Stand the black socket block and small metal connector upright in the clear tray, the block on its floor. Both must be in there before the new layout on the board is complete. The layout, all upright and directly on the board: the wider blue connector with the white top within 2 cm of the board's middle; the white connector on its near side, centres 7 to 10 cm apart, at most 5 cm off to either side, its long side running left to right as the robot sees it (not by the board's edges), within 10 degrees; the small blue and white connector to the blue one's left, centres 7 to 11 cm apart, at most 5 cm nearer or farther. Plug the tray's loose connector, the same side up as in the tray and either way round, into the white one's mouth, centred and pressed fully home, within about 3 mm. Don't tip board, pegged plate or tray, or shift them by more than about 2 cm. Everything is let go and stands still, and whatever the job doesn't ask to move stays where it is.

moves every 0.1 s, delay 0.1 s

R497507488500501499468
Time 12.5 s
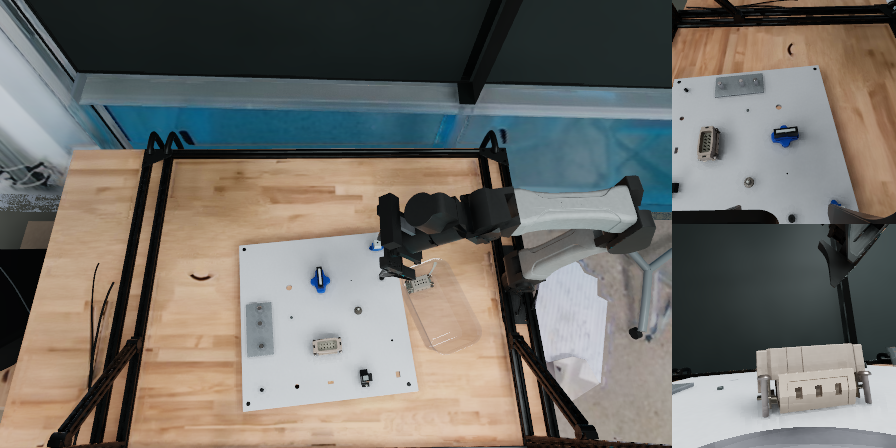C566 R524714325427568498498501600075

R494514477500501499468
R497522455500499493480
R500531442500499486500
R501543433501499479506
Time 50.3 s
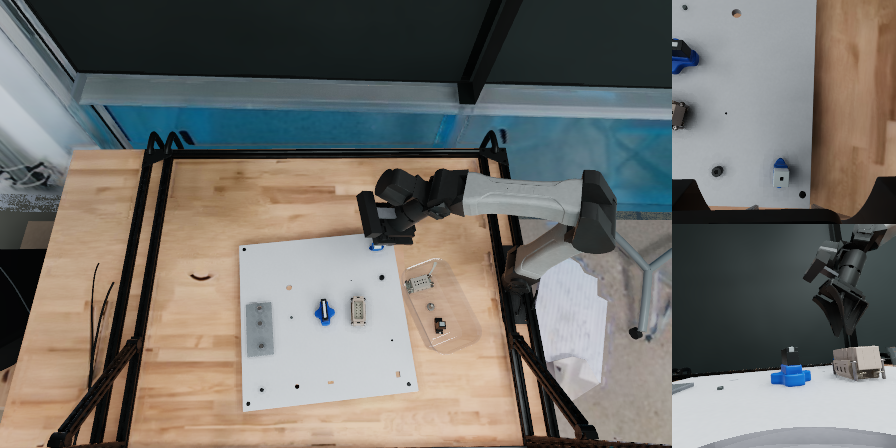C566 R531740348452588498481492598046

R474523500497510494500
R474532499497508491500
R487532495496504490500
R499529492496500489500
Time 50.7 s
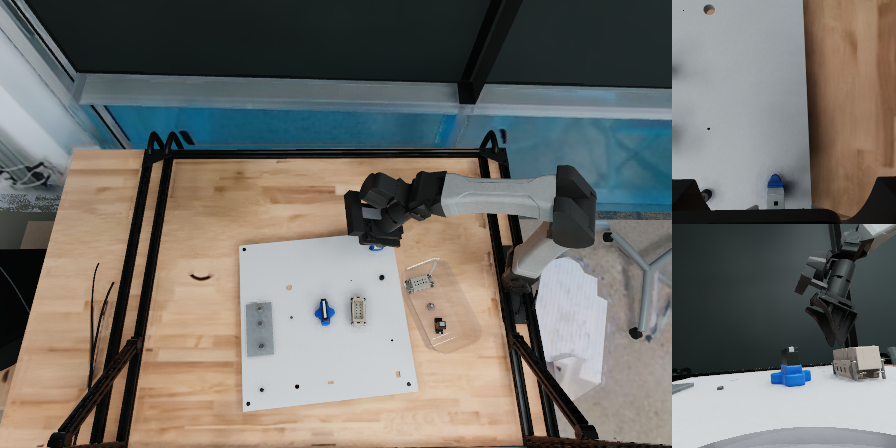C566 R527747349458591500490496599046

R501517494497499492500
R500511494498499495500
R499507494498499496500
R499505495498499496500
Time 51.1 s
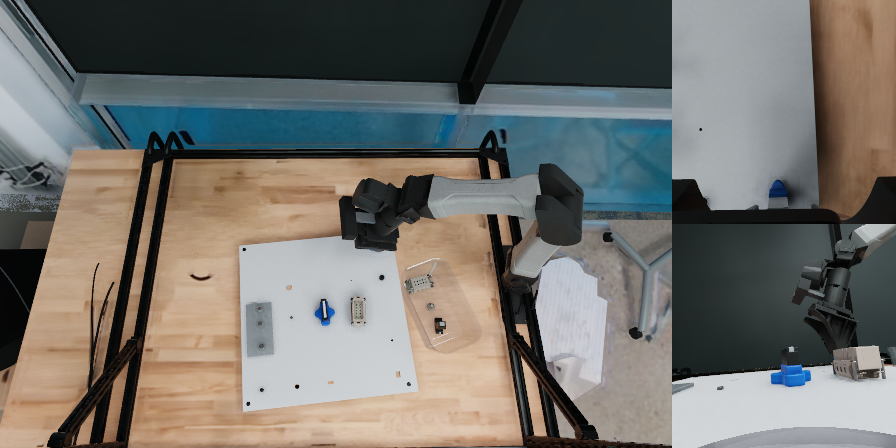C566 R527751348463593499491498600046

R499505495498498496500
R499505495498498496500
R500505495498498497500
R502503495
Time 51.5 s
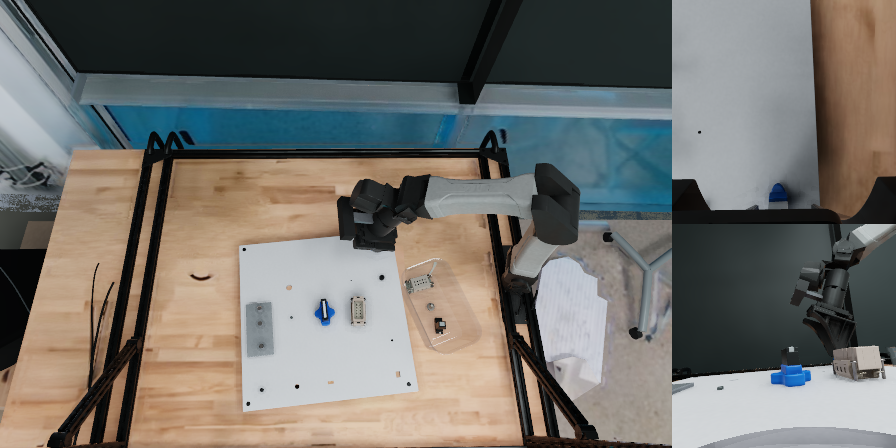C566 R526752348464593498491499600046

R502501497
R501500498
hold
hold
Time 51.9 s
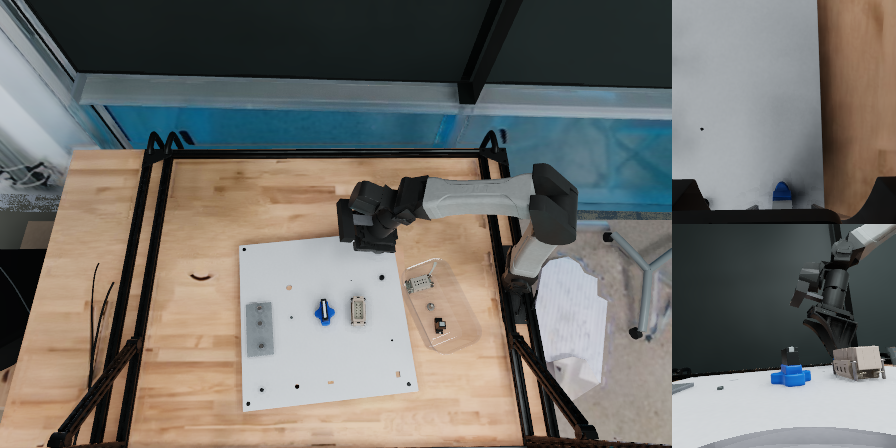C566 R527753348466594497490499600046

hold
R499500499500500500460
R499500499500500500460
R499500499500500500466
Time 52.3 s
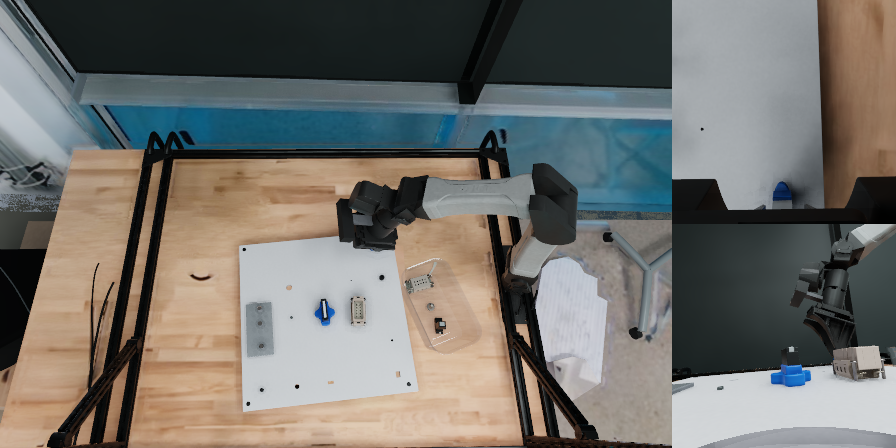C566 R527752348466594497490499599024

R500500500500500500485
R500500500500500500486
R500500500500500500486
hold
R502488500501500504490
R503477500502500508490
R497454489503500511490
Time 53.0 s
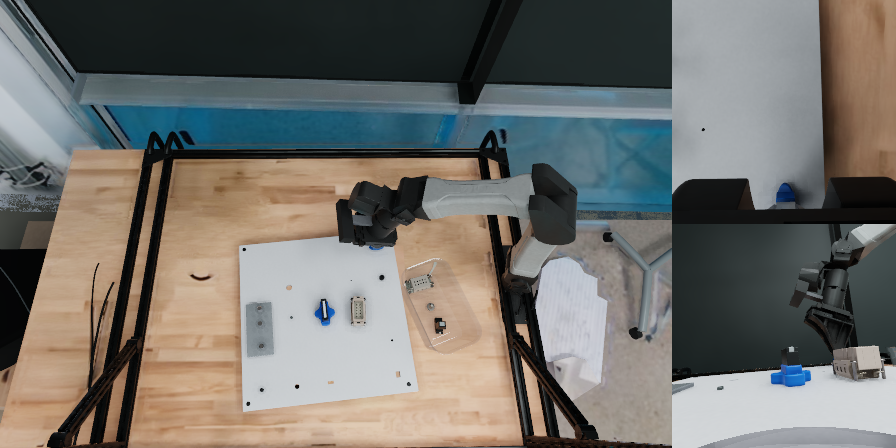C566 R527752347466594497490499599014

R492433478504501514490
R483442456502501509490
R476459443501503505490
R478480436500505499490
